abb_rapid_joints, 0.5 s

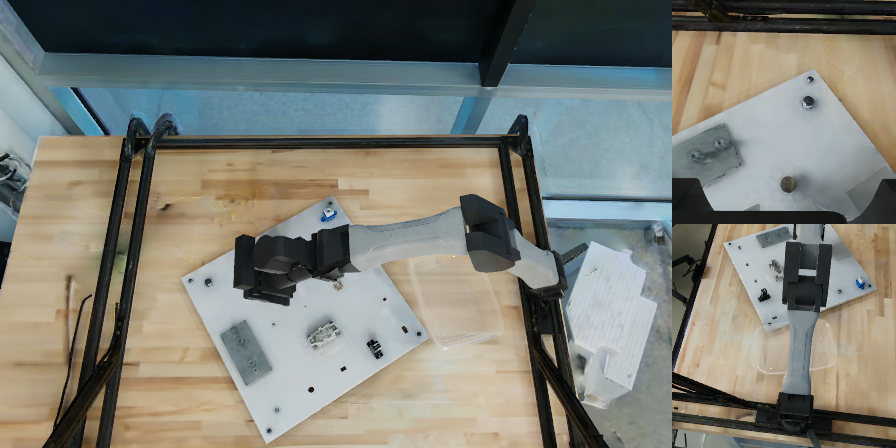R joints 2 131 110 -25 0 0, 579 20 79, 69 2 -72, 3 -100 0, 45. Camera 451 300 1072, -1 -39 -92, -100 0 1
MoveAbsJ [1.9,131.0,110.1,-25.4,-0.1,0.1], vmax, fine, tool0;
g_MoveTo 44.7;

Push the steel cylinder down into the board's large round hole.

MoveAbsJ [1.9,128.8,111.1,-25.5,0.0,-0.1], vmax, fine, tool0;
